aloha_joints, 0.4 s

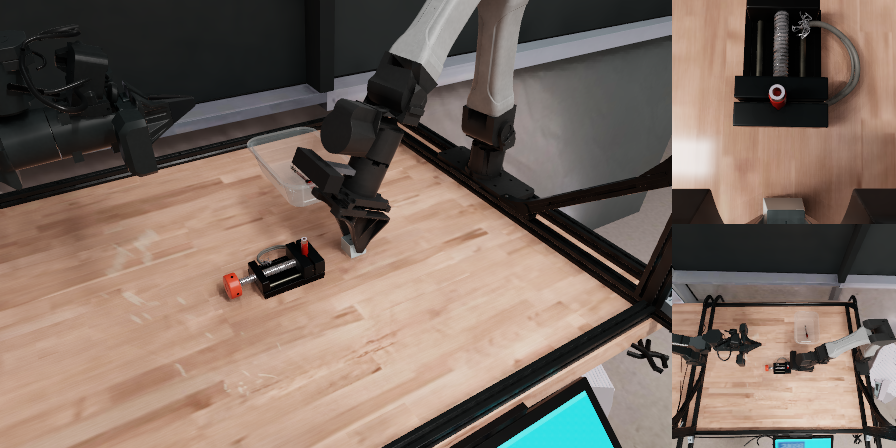R joints 11 97 50 -18 4 9, 321 55 18, 42 1 -91, 2 -100 0, 27. Camera 694 614 541, -41 -69 -59, -86 50 1
[0.185, 1.694, 0.875, -0.323, 0.069, 0.155, 0.36]

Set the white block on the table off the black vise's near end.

[0.185, 1.694, 0.873, -0.318, 0.068, 0.154, 0.58]
